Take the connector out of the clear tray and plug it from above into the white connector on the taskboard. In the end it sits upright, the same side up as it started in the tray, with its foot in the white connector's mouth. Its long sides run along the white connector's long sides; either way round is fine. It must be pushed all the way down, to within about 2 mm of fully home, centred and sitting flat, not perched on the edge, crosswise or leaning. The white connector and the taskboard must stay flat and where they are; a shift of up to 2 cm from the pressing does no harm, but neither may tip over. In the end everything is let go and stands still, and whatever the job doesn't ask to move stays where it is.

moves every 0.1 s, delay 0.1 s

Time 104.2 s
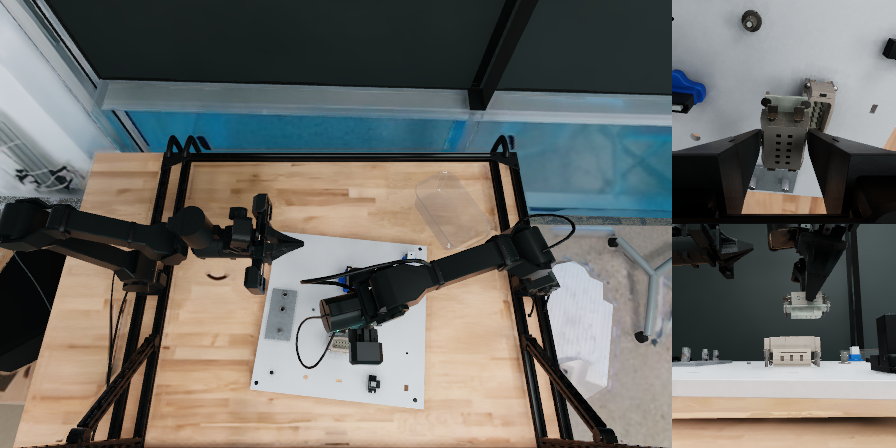C565 R509729294480598500502501400034

R492508488500503500490
R492508489500503500490
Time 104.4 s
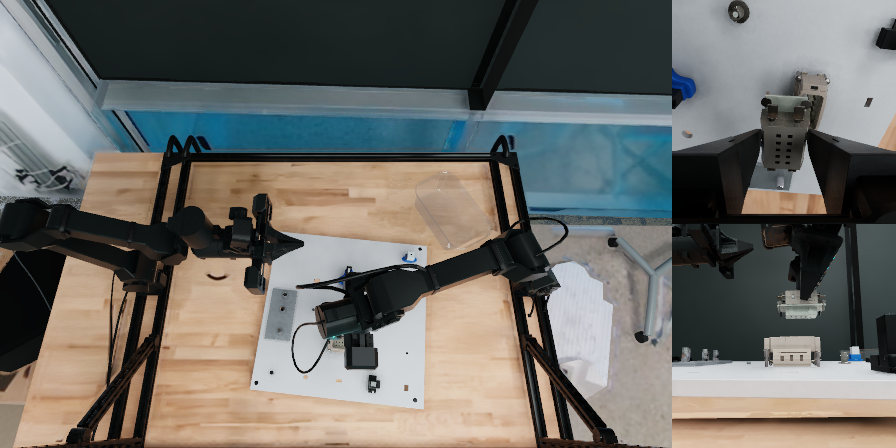C565 R507731292480598501500501400034

R495506491
R495505493500502500490
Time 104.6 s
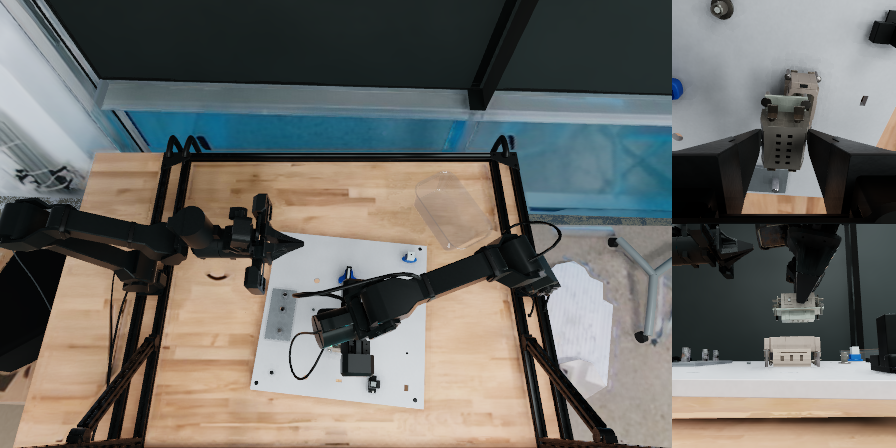C565 R506732290480598501499501400034

R496504494
R496503494
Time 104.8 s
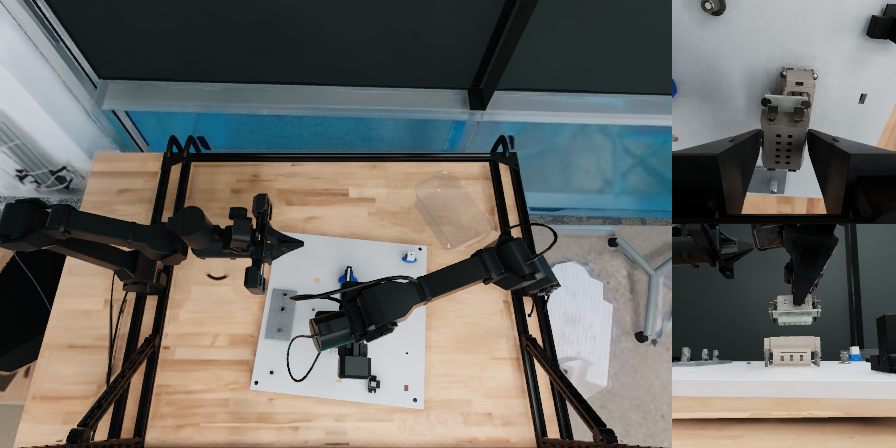C565 R505733289480598501497501400034

R497503495499501500490
R497503496
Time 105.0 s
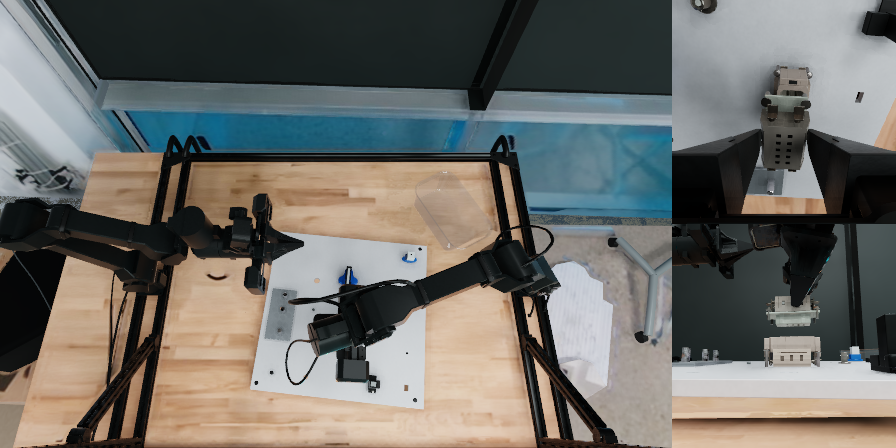C565 R504734288480598501498501400034

R497503496
R498502496500501500490
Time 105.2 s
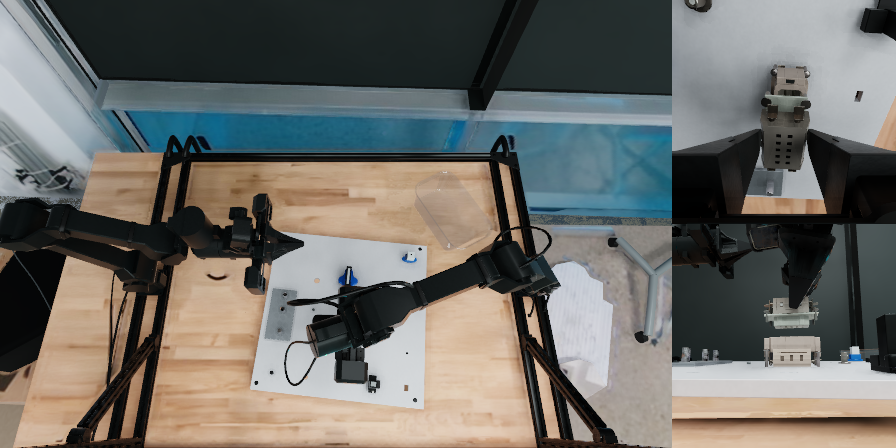C565 R504735288480598501497501400034

R499501498
hold
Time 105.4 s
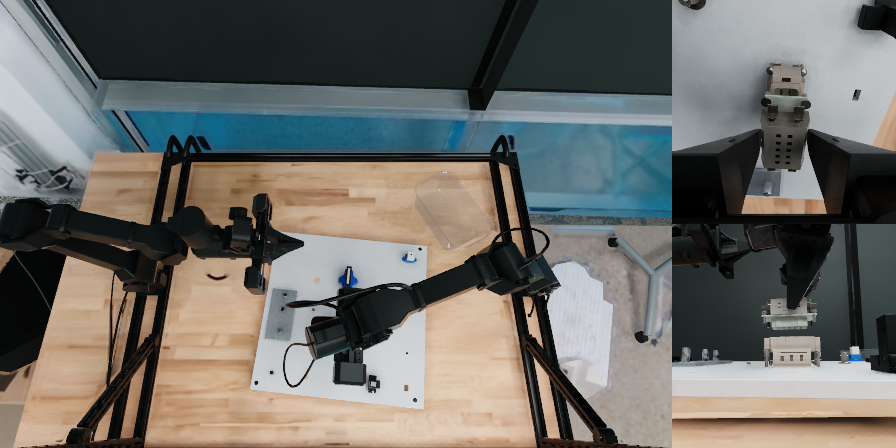C565 R504735287480598501496500400034

hold
hold
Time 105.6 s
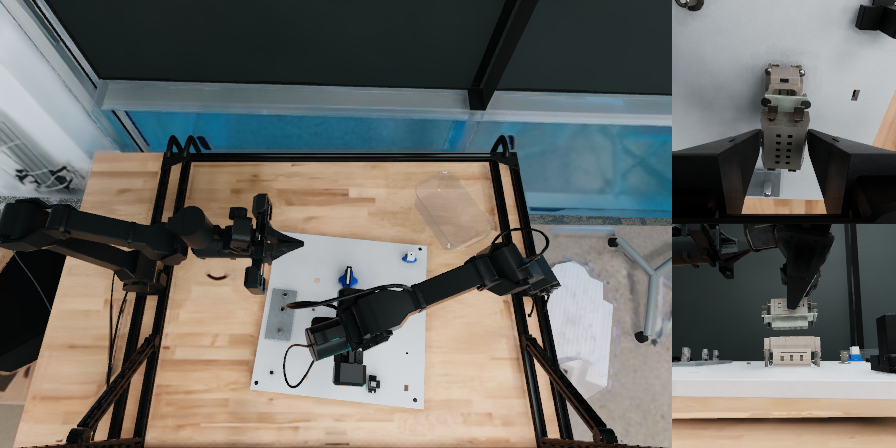C565 R504735287480598501496500400034

R501502500501500501490
R503505500502500501490
R502506500
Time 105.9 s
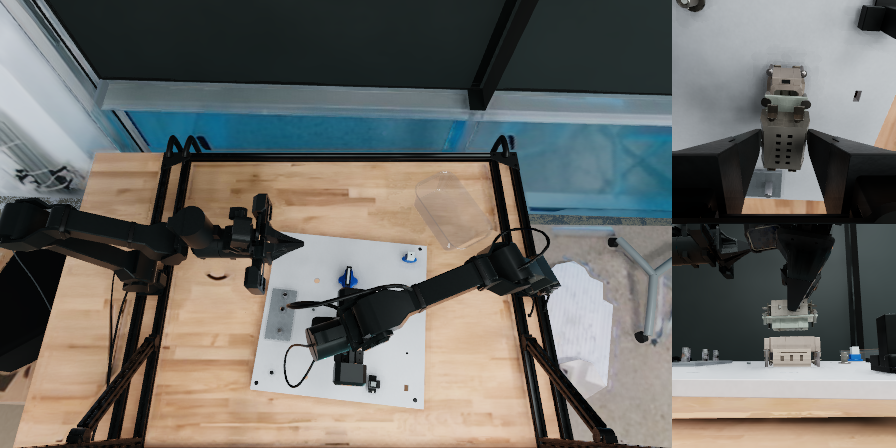C565 R504736287480598503496502400034

R501505499
R500505500
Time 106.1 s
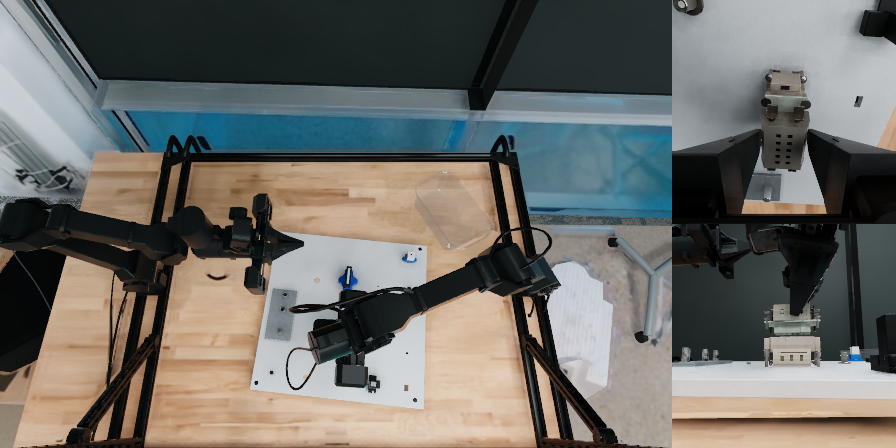C565 R504737287479598503496502400034

R500505500
R500504500
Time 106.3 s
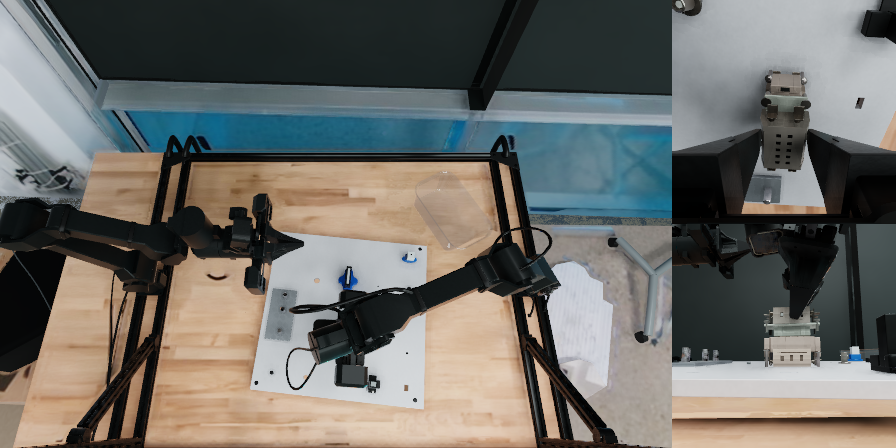C565 R504738287479598503496502400034

R500505500
R500506500
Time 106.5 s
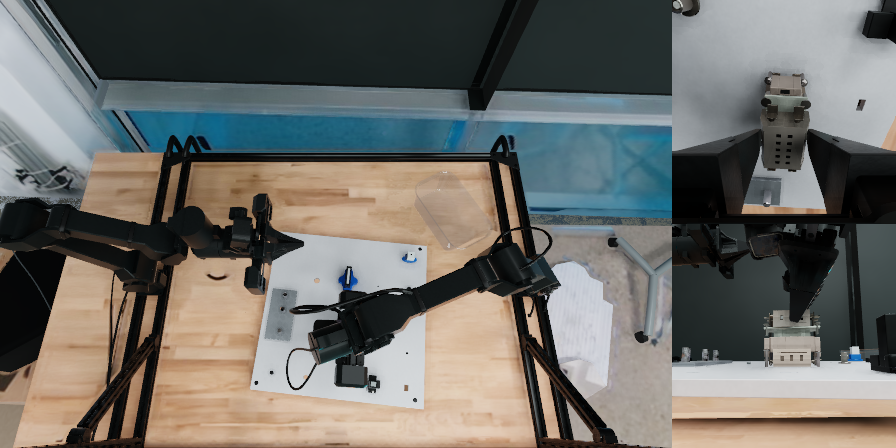C565 R504739287479598503496502400034

R500505500
R500505500
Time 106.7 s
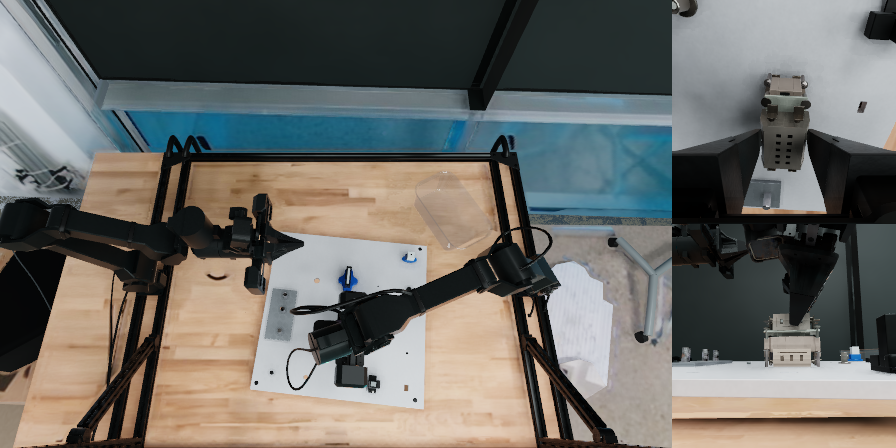C565 R504740287479598503496502400034

R500504500
R501503500
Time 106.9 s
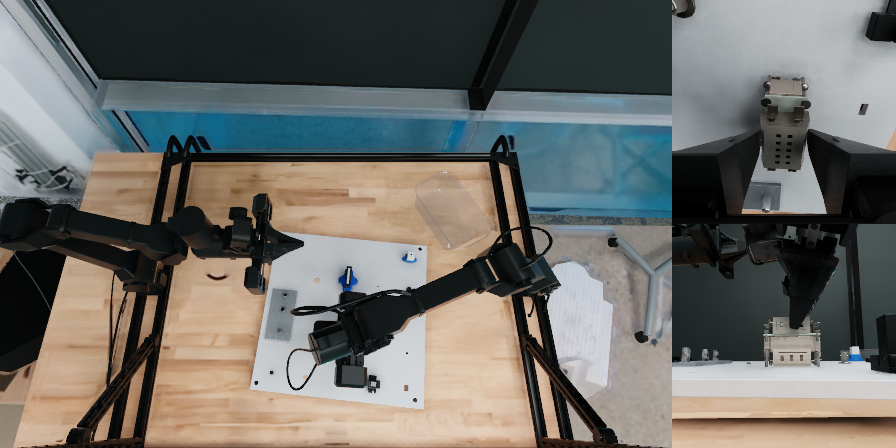C565 R504741287479598503496502400034

hold
hold
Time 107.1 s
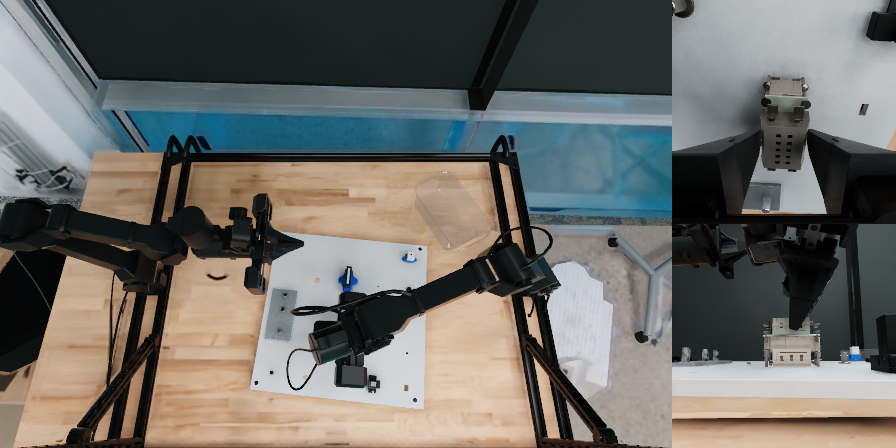C565 R504741287479598503496502400034

hold
R501501500500500500515
R501501500500500500515
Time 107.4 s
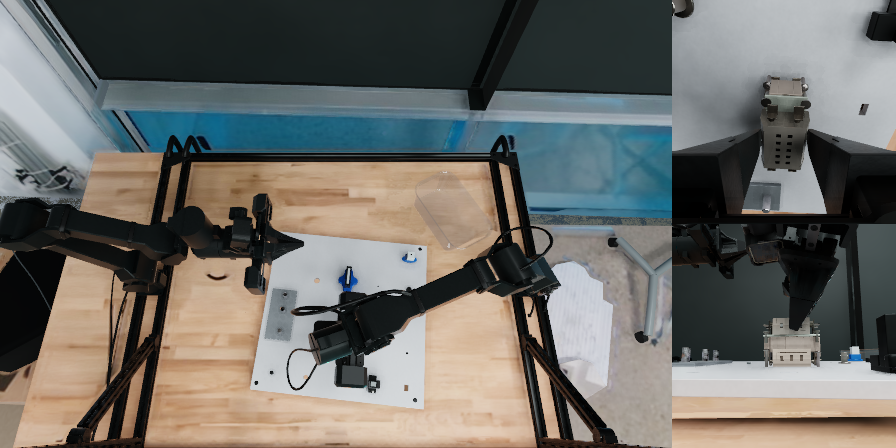C565 R504741287479598503496502400034

R500500500500501500513
hold
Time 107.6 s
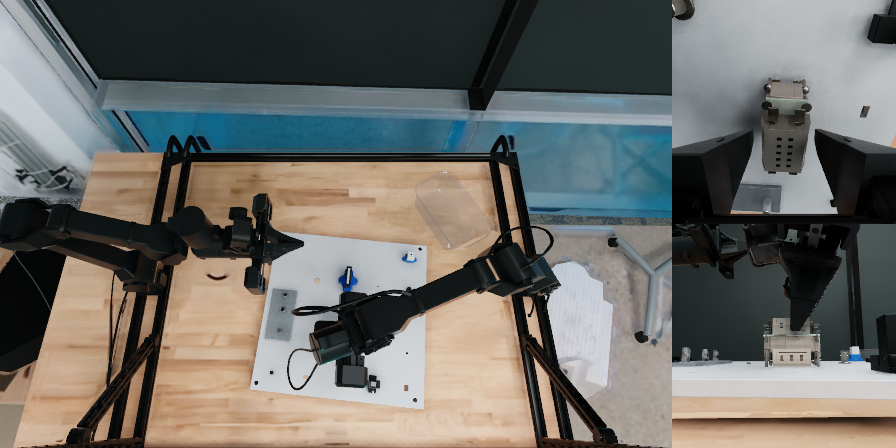C565 R504741287479598503495502400047

hold
hold
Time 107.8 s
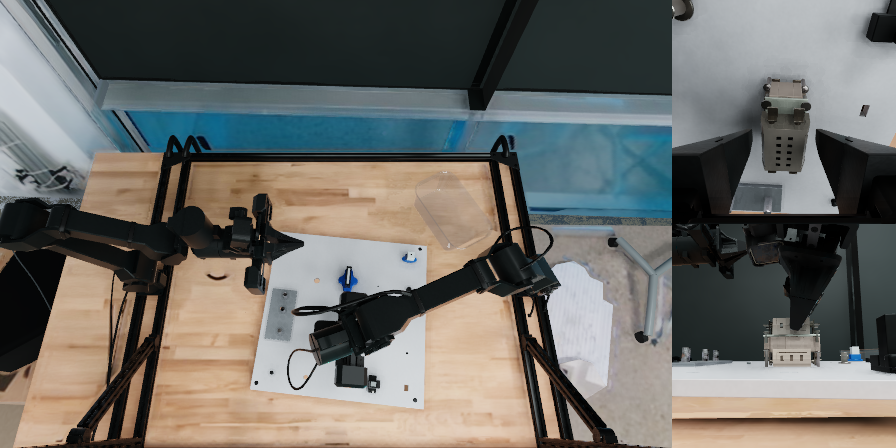C565 R504741287479598503495502400047

hold
R501492500
R504486500
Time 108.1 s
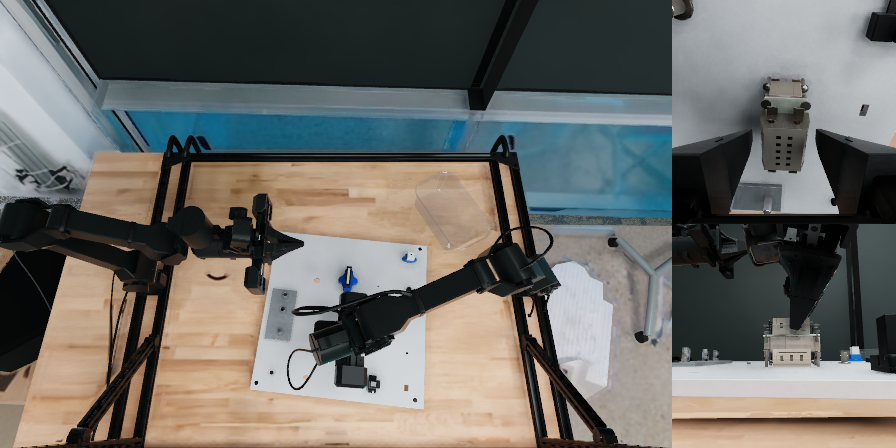C565 R504740287479598503495502400047

R508476499
R511470499
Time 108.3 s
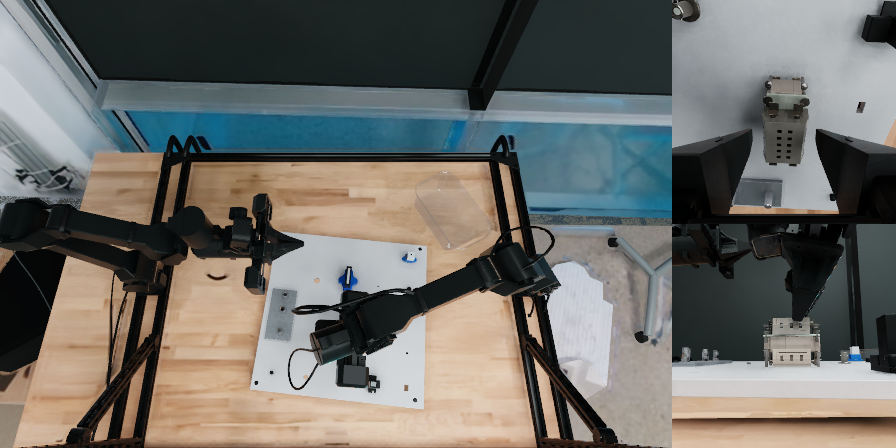C565 R505737287479598503495502400047

R515466498
R516465499
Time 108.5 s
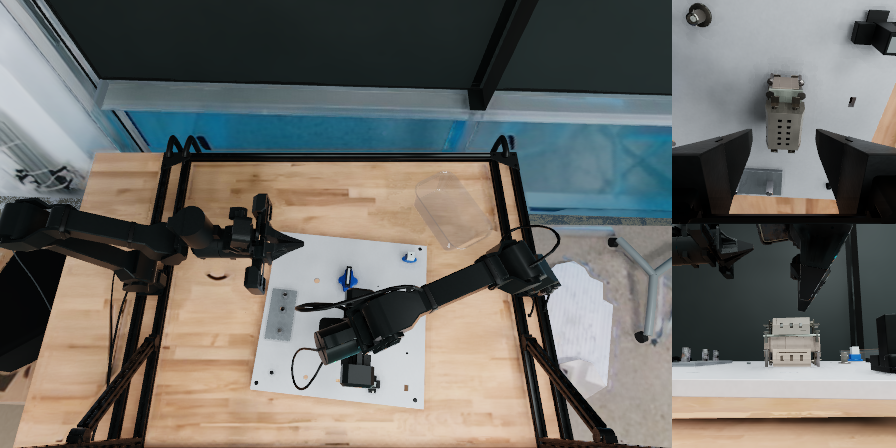C565 R509729286479598503495502400047

R510479499
R503493500
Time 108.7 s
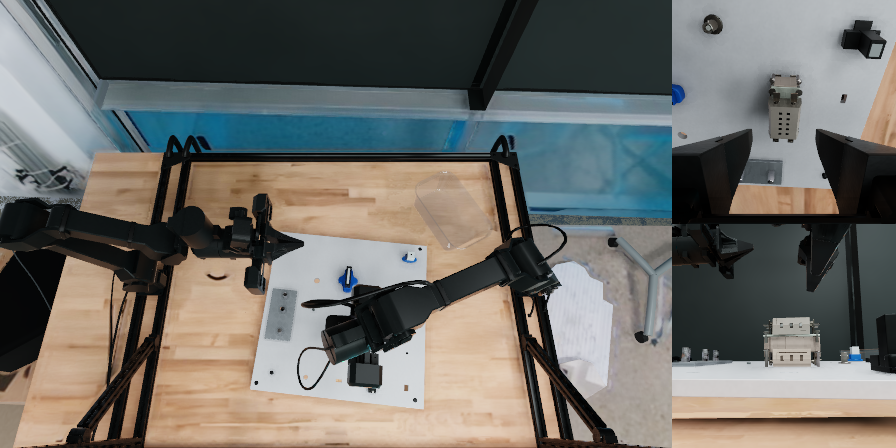C565 R511724286479598503495502400047

hold
hold
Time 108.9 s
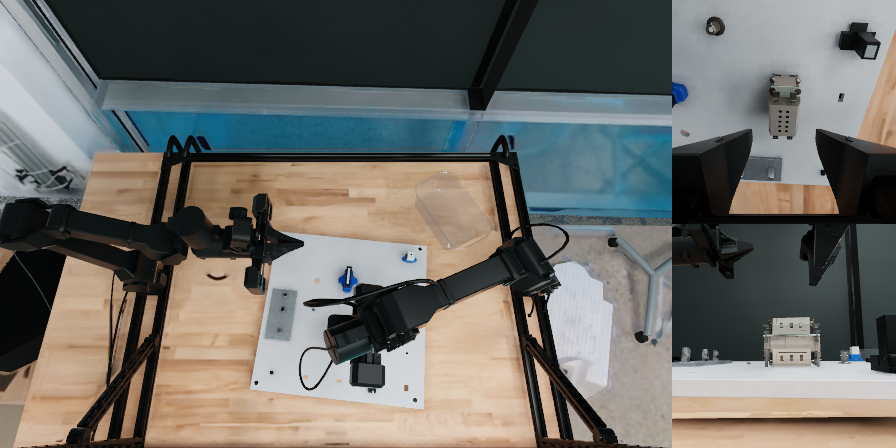C565 R511724286479598503495502400047

hold
hold
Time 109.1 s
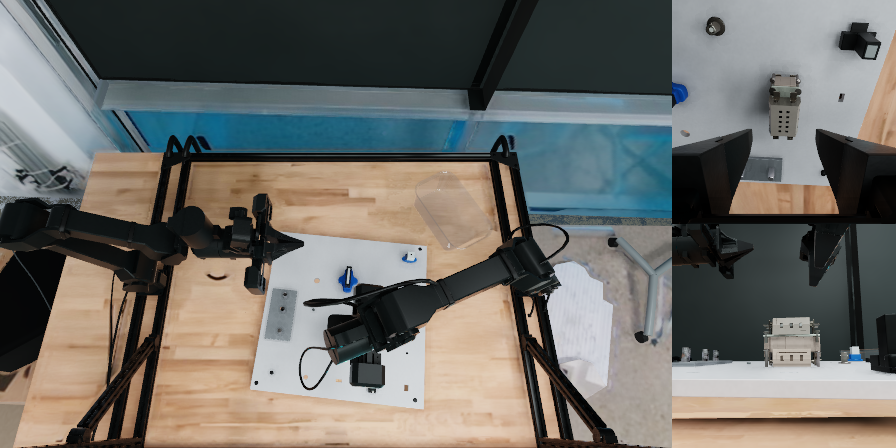C565 R511724286479598503495502400047

hold
hold
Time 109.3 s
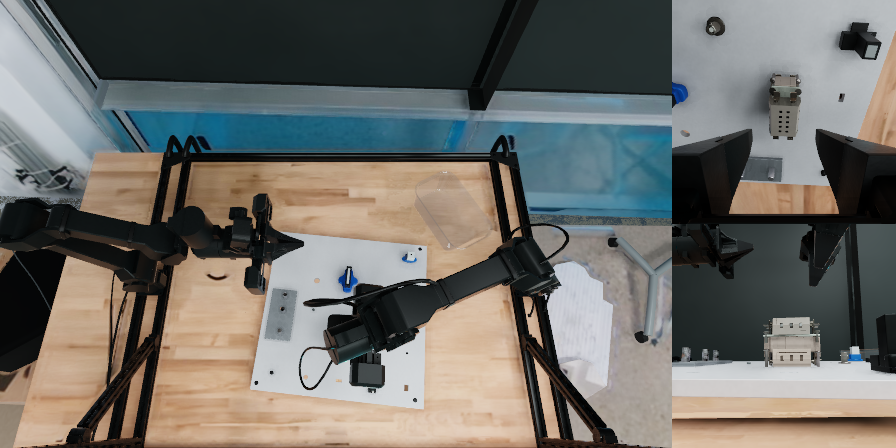C565 R511724286479598503495502400047

hold
hold
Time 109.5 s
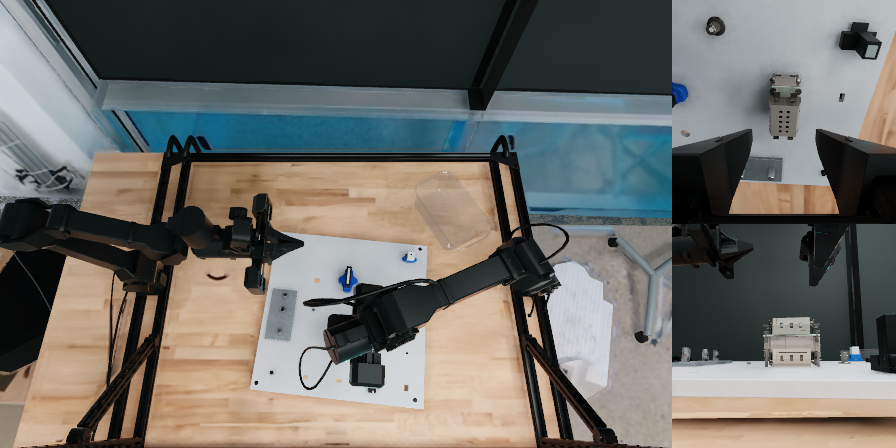C565 R511724286479598503495502400047

hold
hold
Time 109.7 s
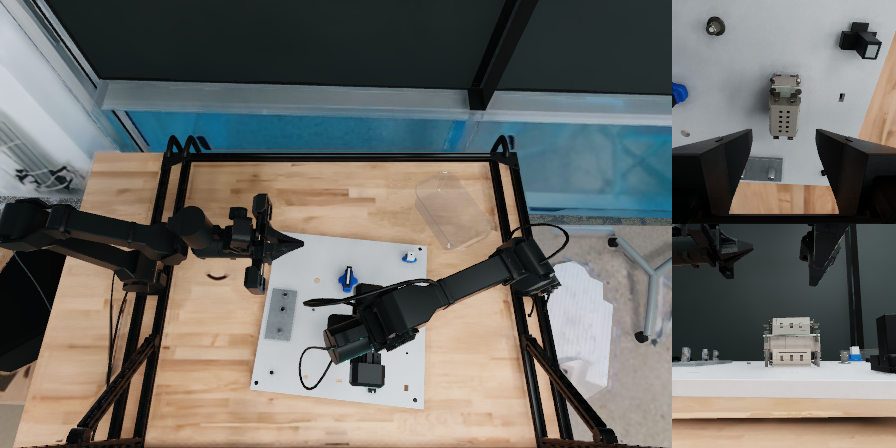C565 R511724286479598503495502400047

hold
hold
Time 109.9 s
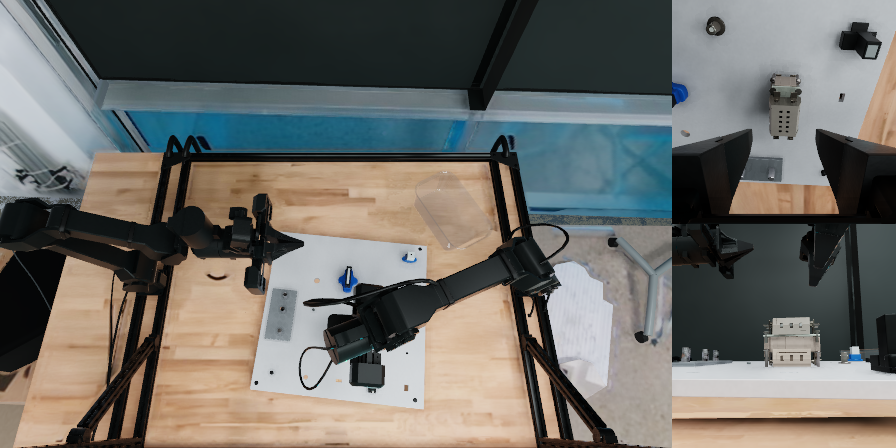C565 R511724286479598503495502400047

hold
hold
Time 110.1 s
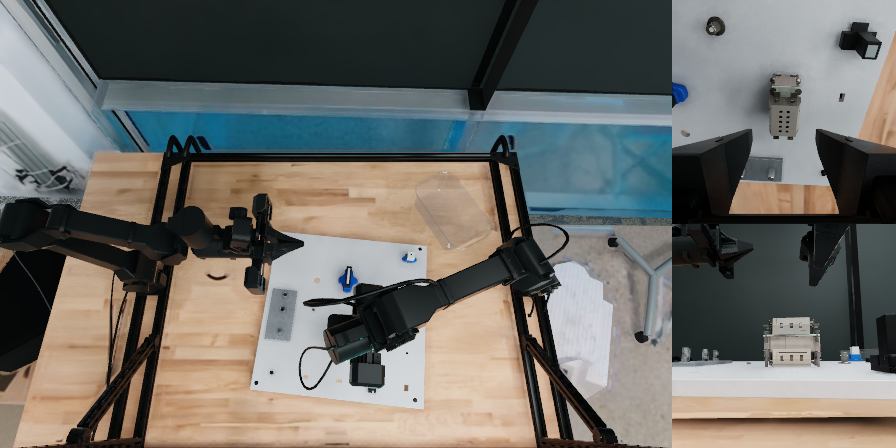C565 R511724286479598503495502400047

done
